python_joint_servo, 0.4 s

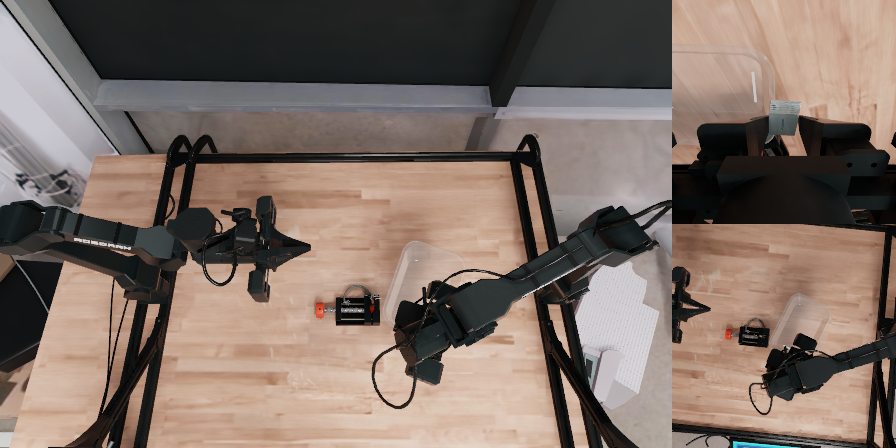R joints 26 97 74 -57 9 44, 318 125 107, 22 -8 -97, 32 95 0, 30. Camera 465 327 1033, 3 -44 -90, -100 -1 -2
arm.servo_j([0.450, 1.697, 1.286, -0.990, 0.159, 0.761])
arm.gripper.move(0.030)

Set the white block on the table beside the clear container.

arm.servo_j([0.550, 1.849, 1.325, -0.895, 0.176, 0.880])
arm.gripper.move(0.000)
